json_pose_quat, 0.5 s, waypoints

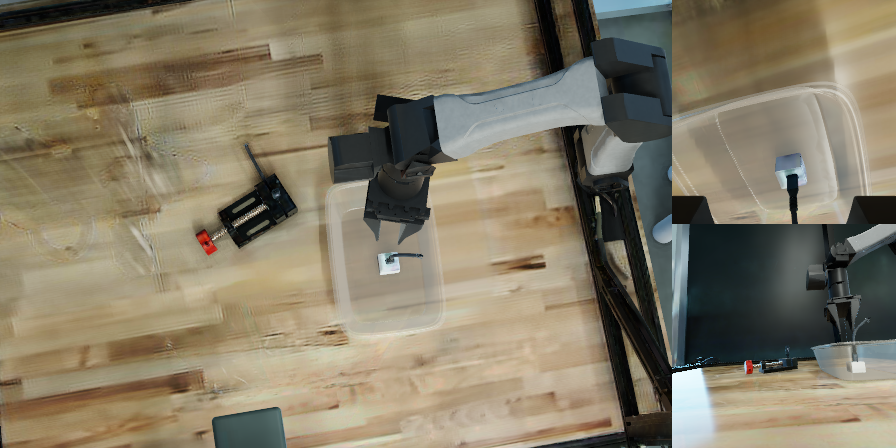R 314 57 101, 8 16 -98, -95 31 -3, 26. Camera 428 317 1558, -3 -19 -98, -99 16 0
{"arm": {"position": [0.314, 0.057, 0.101], "rotation": [0.077, -0.587, 0.805, 0.040], "gripper": 0.026}}

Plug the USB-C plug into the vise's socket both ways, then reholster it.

{"arm": {"position": [0.308, 0.057, 0.092], "rotation": [0.066, -0.578, 0.812, 0.055]}}
